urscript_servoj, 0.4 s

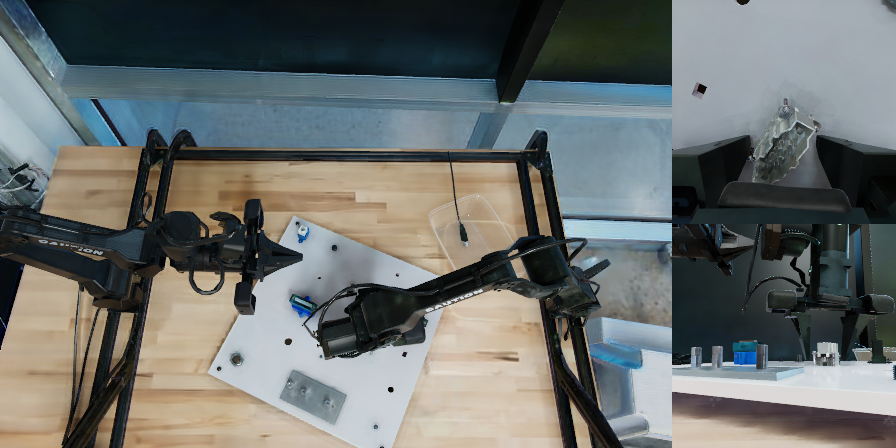R joints 14 123 96 -62 9 97, 406 74 48, 3 -13 -99, 99 12 1, 56. Camera 480 297 1044, -1 -43 -90, -100 1 1
servoj([0.2378, 2.1516, 1.6769, -1.0834, 0.1535, 1.6853])
rq_move(77)

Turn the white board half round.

servoj([0.2762, 2.1710, 1.6750, -1.0814, 0.2489, 1.7108])
rq_move(206)
